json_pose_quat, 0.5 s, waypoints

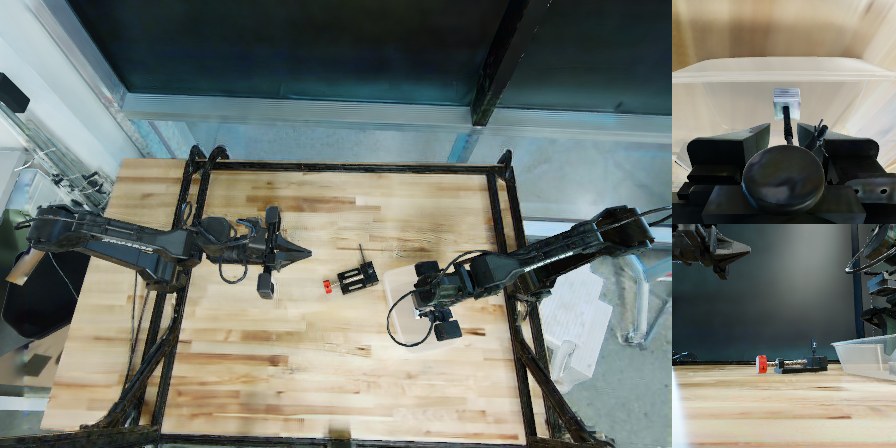R 268 62 47, 39 10 -91, -24 97 0, 27. Camera 465 287 1027, 2 -42 -91, -100 -3 -1
{"arm": {"position": [0.268, 0.062, 0.047], "rotation": [0.205, -0.117, 0.971, 0.025], "gripper": 0.027}}

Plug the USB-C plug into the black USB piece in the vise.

{"arm": {"position": [0.258, 0.059, 0.041], "rotation": [0.205, -0.122, 0.971, 0.025], "gripper": 0.026}}
